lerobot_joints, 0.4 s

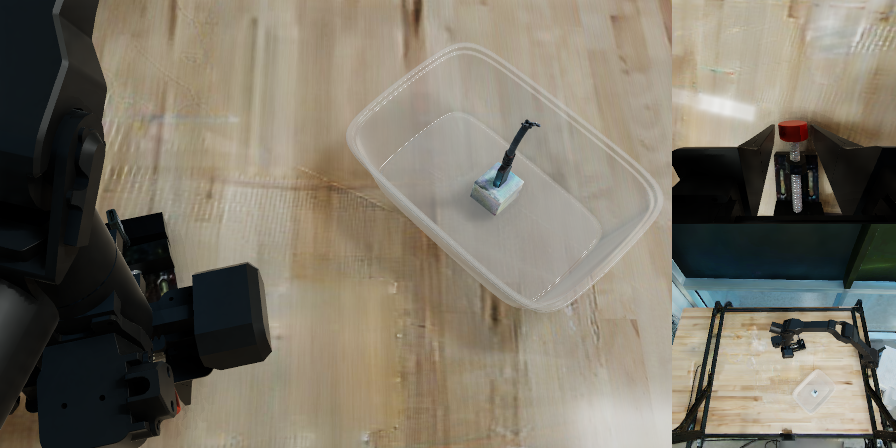R joints -13 134 109 -55 -11 -22, 487 -82 28, 22 15 -96, 19 -98 -11, 42. Camera 637 38 556, -47 1 -88, -1 100 1
{"j1.pos": -13.5, "j2.pos": 133.6, "j3.pos": 109.1, "j4.pos": -55.0, "j5.pos": -11.5, "j6.pos": -22.5, "grip.pos": 48}

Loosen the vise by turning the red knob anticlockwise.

{"j1.pos": -7.1, "j2.pos": 126.9, "j3.pos": 96.5, "j4.pos": -42.1, "j5.pos": 6.2, "j6.pos": -20.4, "grip.pos": 48}
